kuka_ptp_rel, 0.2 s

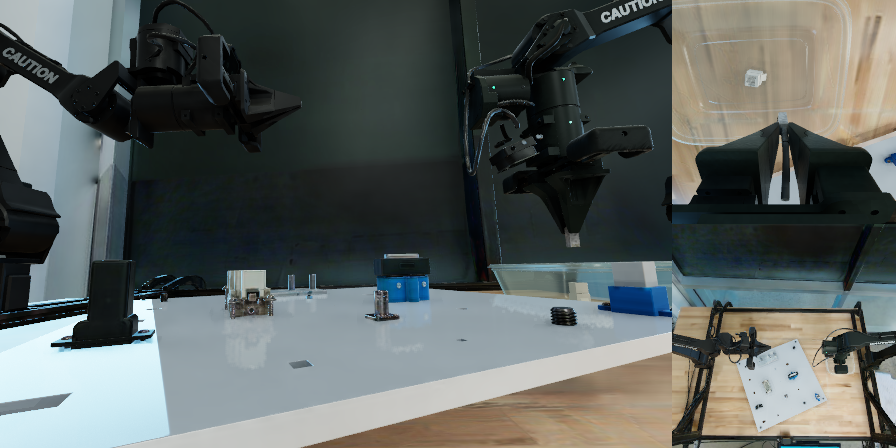R joints -2 75 55 -71 0 -1, 197 -5 110, -2 0 -100, 2 100 0, 8. Camera 485 385 64, 1 -99 14, -100 -2 -2

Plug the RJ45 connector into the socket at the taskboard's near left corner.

PTP_REL {A1 2.42, A2 1.31, A3 1.55, A4 -0.12, A5 -0.08, A6 1.77}
GRIP(0.0)
